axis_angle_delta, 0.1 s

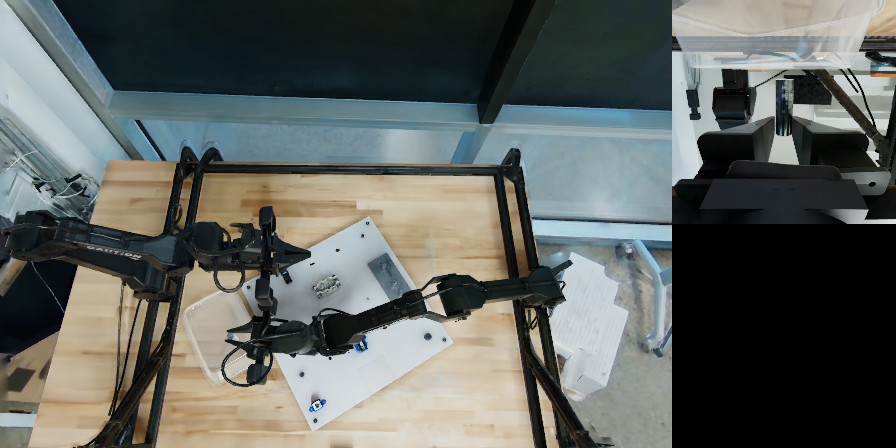R 712 114 112, 98 -8 -18, 8 100 -1, 16. Camera 477 272 1062, 1 -41 -91, -100 0 0

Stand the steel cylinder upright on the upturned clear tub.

position: 0.7 -0.1 0.1; rotation: 0.57 -0.02 0.82 0.1; gripper: 0.0
